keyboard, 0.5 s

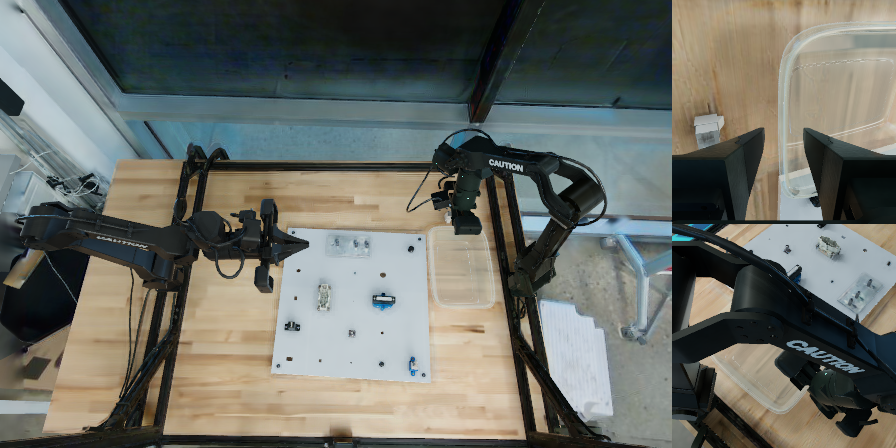R 318 985 434, 0 92 -39, -2 -39 -92, 31. Camera 1047, -1 91 41, 100 1 0

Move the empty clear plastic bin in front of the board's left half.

> f11 s5
